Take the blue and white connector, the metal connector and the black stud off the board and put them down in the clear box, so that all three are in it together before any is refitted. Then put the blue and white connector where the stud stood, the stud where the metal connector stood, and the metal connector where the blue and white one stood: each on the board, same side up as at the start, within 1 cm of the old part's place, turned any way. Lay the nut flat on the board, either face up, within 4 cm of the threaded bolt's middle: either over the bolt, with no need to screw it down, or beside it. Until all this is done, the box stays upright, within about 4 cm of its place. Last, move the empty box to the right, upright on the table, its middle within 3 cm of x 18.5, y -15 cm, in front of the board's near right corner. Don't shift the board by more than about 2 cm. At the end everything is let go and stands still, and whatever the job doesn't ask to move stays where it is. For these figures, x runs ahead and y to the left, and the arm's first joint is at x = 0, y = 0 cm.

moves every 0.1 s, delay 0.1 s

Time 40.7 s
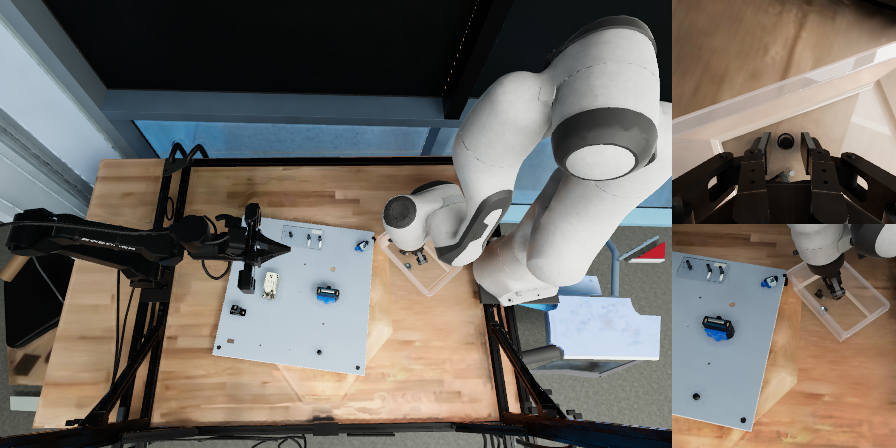C566 R555762348530595510531500405023e581598339

R500500500500500500482
R500500500500500500485
R500500500500500500485
R500491500500500500485
R500483500
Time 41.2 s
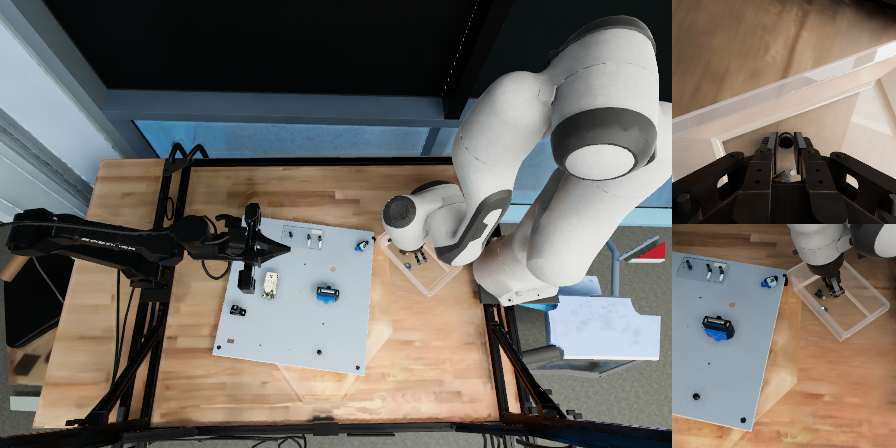C566 R555762348530595510531500405015e583597338

R498467496500497500490
R496458491500495500490
R488461479500494500490
R483469472499494500490
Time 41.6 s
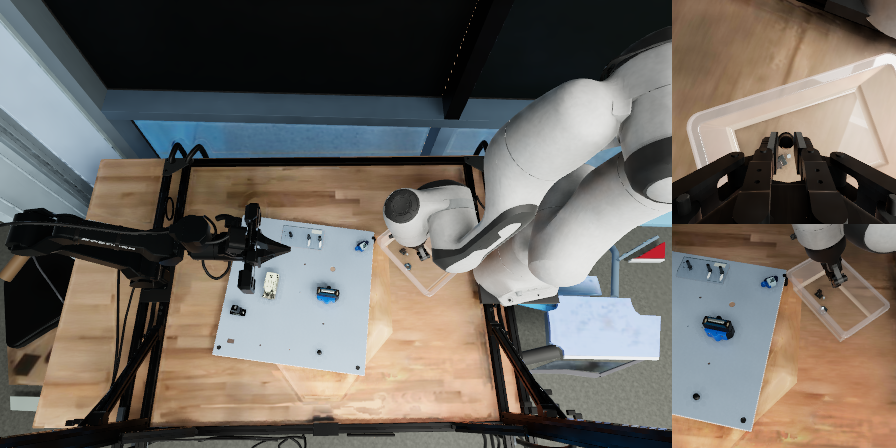C566 R553749346528595511536501407015e597593328

R480483470499495500490
R479489475499496500490
R479494477500495500490
R478497476500495499490
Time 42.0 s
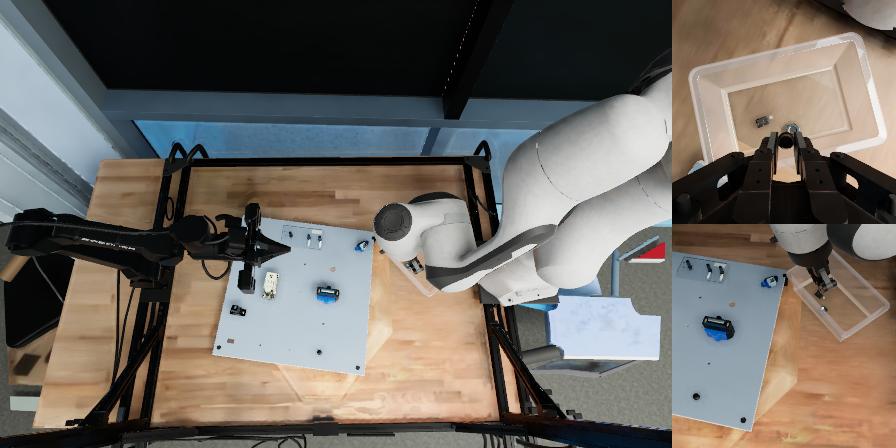C566 R545742336527596513542500409015e605593323

R475498477500496499490
R474497479500496499490
R473497481500496500490
R474498481500496500490
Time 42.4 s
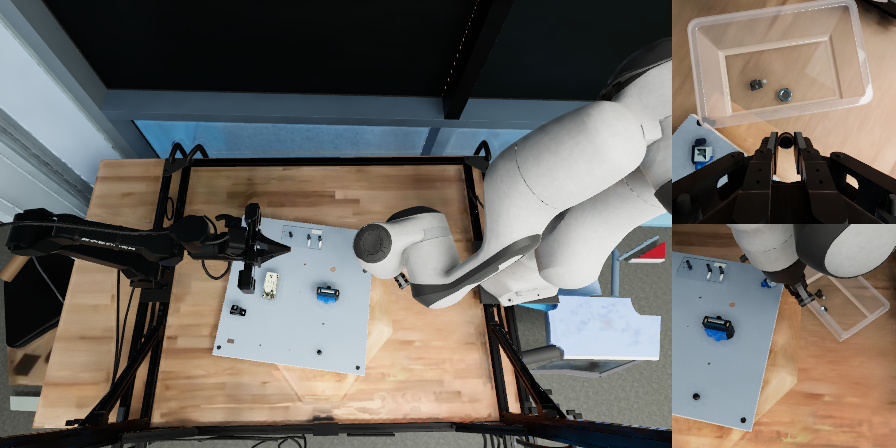C566 R535741327526595514549500413015e598593324

R473499482500496500490
R472499483501496499490
R470498484501496499490
R470498484501496500490
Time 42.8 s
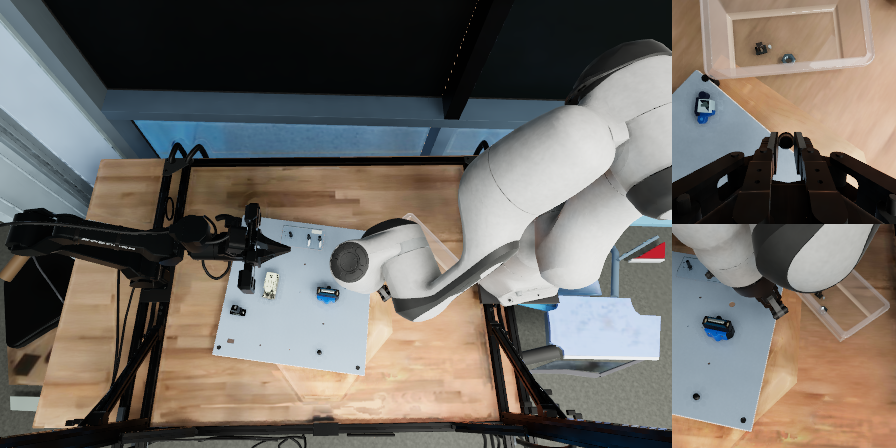C566 R522740319525595516555500416015e588595325

R471498485500496500490
R472498485500496500490
R470498485500496499490
R469499486501496499490
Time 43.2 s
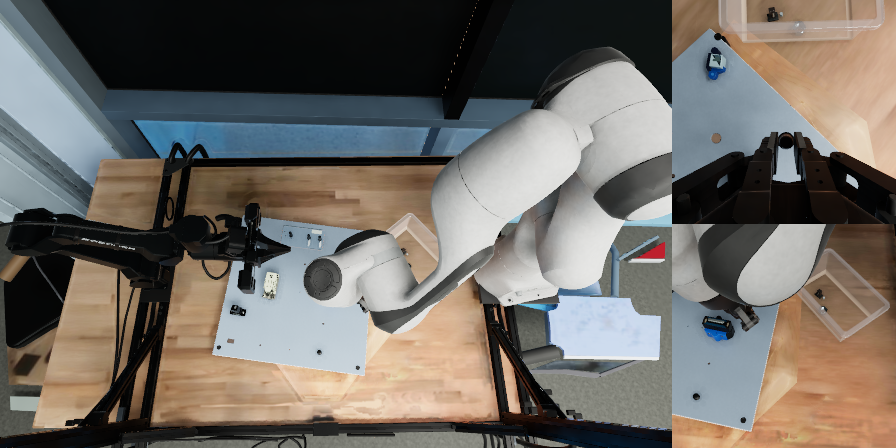C566 R509739313523596517560500420015e579598326

R470500486501496499490
R470500486501496500490
R469501487501496500490
R469502488501496500490
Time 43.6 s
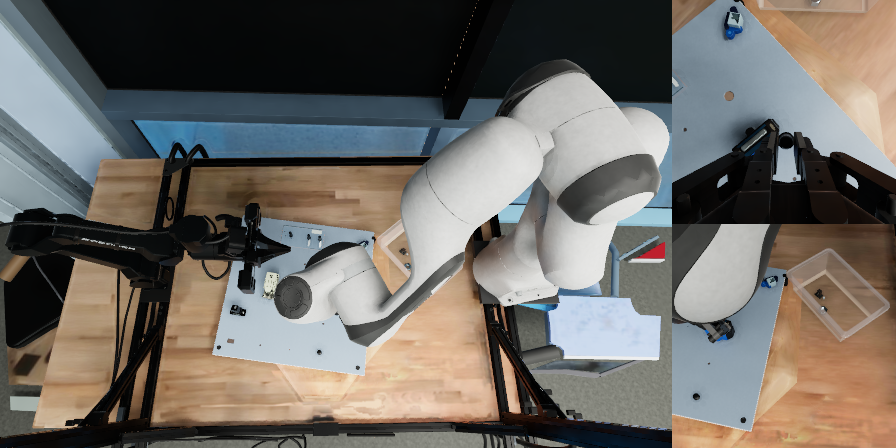C566 R497739308523595520565500424015e569602326

R469504487500496499490
R469505487500496499490
R469507488500496499490
R470509489501496500490
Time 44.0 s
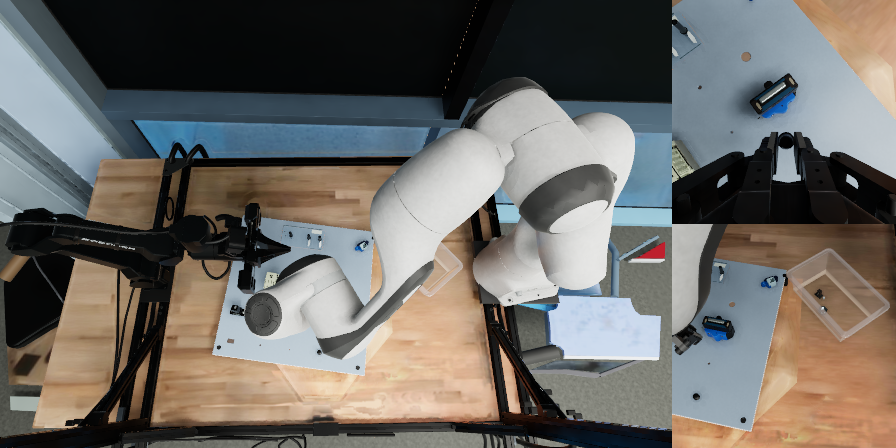C566 R484740303522595521569500428015e559609325

R473514490501496500490
R478515491501497500490
R485512494500498499490
R490511497
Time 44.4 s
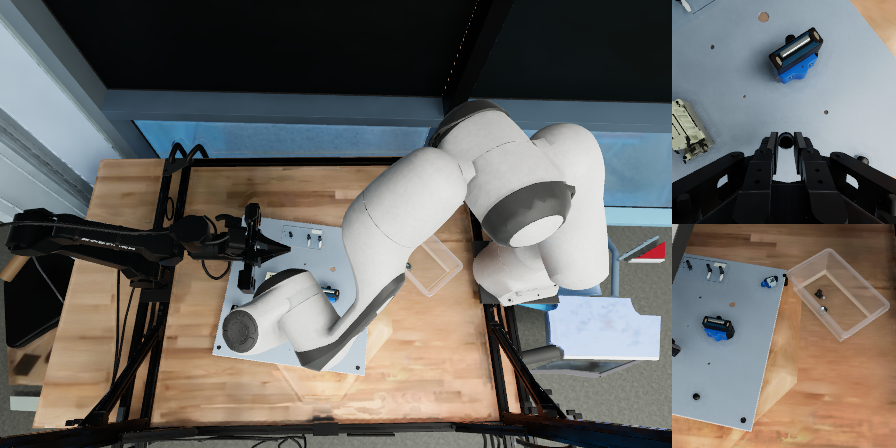C566 R474746299521595522573500431015e550616324

R494510499500498500490
R496513498
R496511498
R495507499501499500490
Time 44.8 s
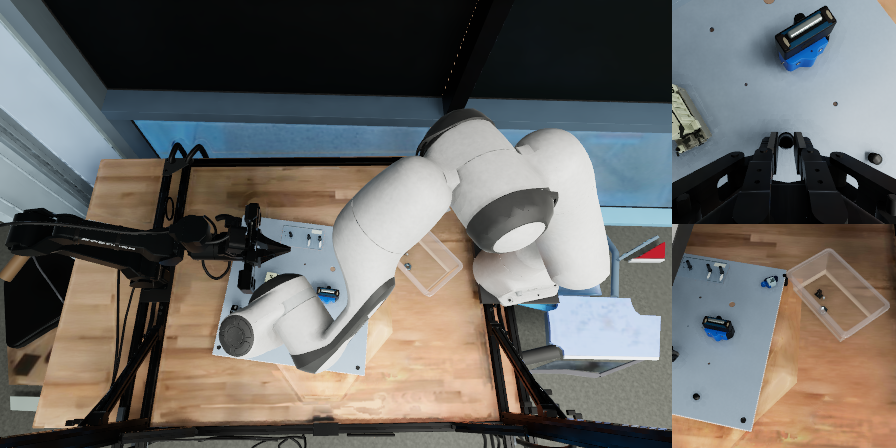C566 R472751299521595523574500433015e547620323

R497506500
R499507500
R499507500
R498507500
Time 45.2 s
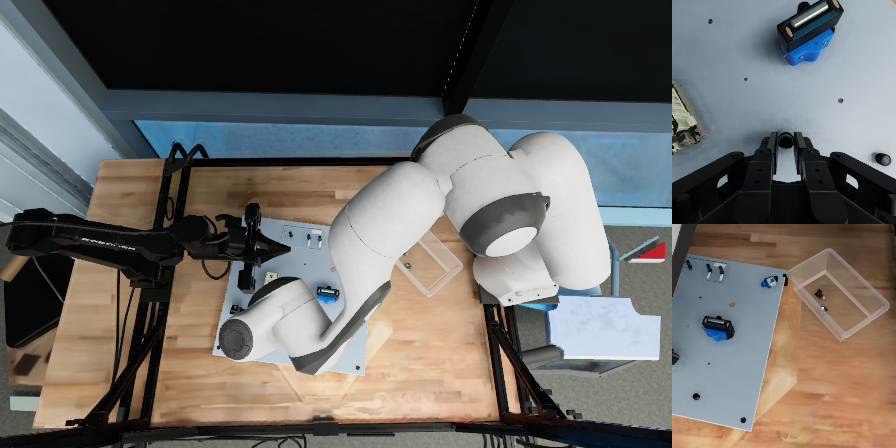C566 R471754299521595524575500433015e545622323

R499504499
hold
R499501500500500500515
R499501500500500500515
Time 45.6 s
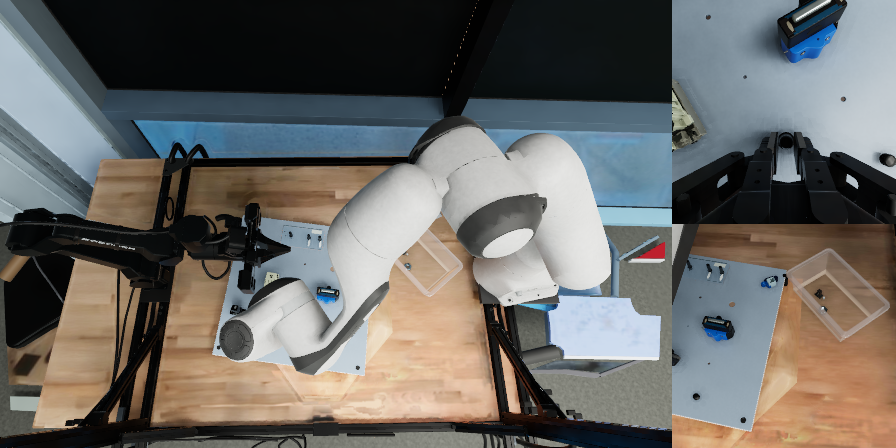C566 R471755298521595524575500433015e545623323

R499501500500500500515
R500500500500500500508
hold
hold
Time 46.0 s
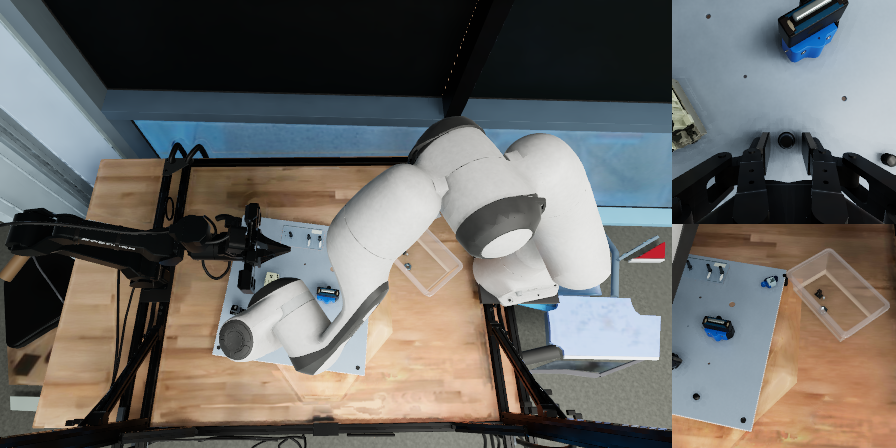C566 R471755298521595524575500433031e545622323

R500489500
R500478500
R512467505
R525465509
R534477514498500500500
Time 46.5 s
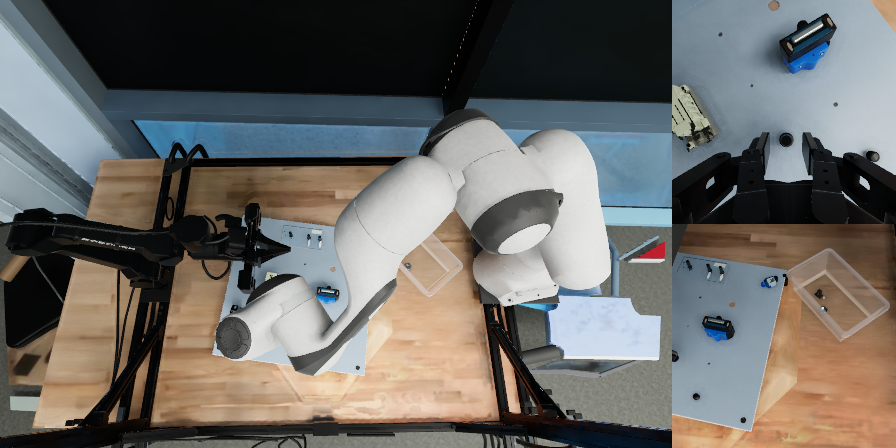C566 R473746300521595524575501433031e550617323

R532487513
R532497513
R532497512
R532496513
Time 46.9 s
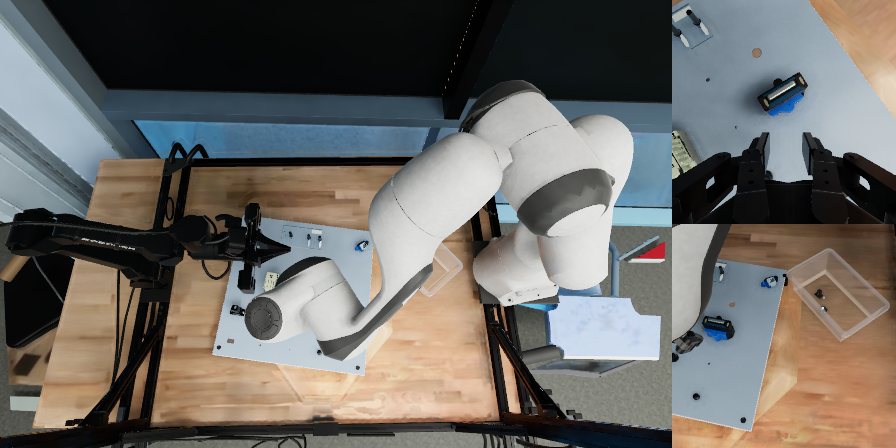C566 R486741305521595523575500433031e561607325

R532497514
R532500514499500501500
R532501513
R532501514
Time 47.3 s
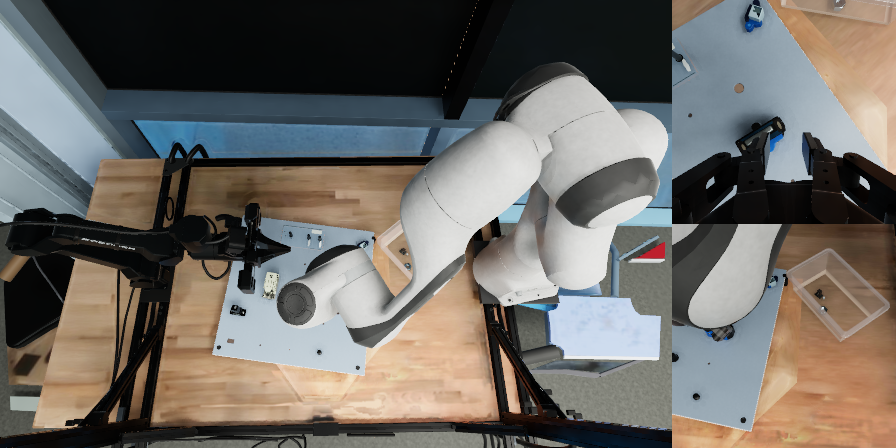C566 R499740310520595523575500433031e571601325

R531501515498501500500
R530502516
R531502516
R530502516
